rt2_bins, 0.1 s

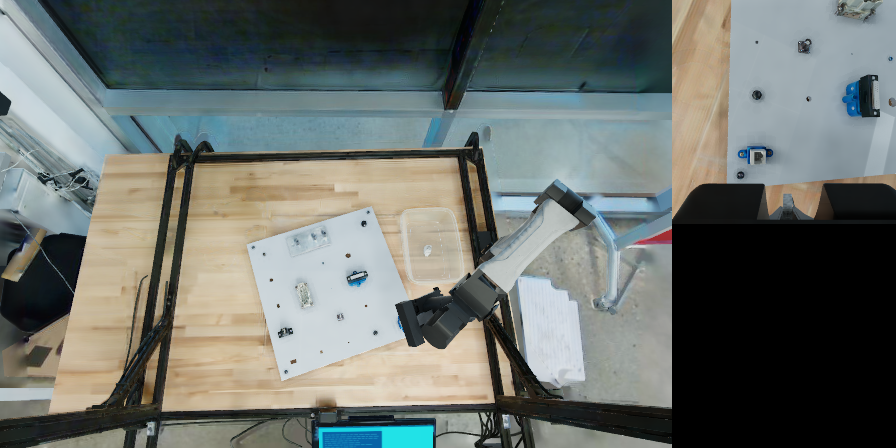R 225 133 117, 47 -10 -88, 28 -92 25, 7. Camera 435 300 1096, 0 -37 -93, -100 2 0

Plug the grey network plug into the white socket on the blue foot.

0 129 130 126 128 127 128 255
